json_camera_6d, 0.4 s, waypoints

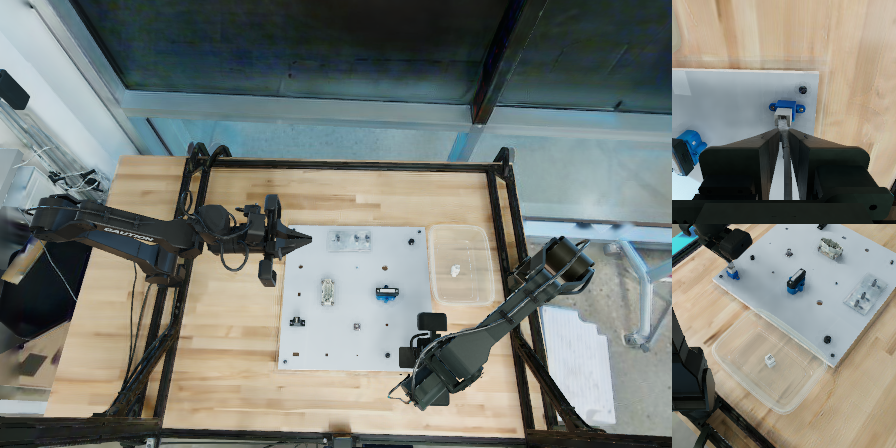R 200 302 941, -11 25 96, -3 97 -26, 8. Camera 1070, 0 -43 -90
{"arm": {"position": [0.200, 0.302, 0.941], "rotation": [0.993, 0.062, 0.098, -0.035, 0.965, -0.259], "gripper": 0.008}}

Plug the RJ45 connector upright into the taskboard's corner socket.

{"arm": {"position": [0.205, 0.304, 0.941], "rotation": [0.995, 0.062, 0.084, -0.037, 0.964, -0.264], "gripper": 0.000}}
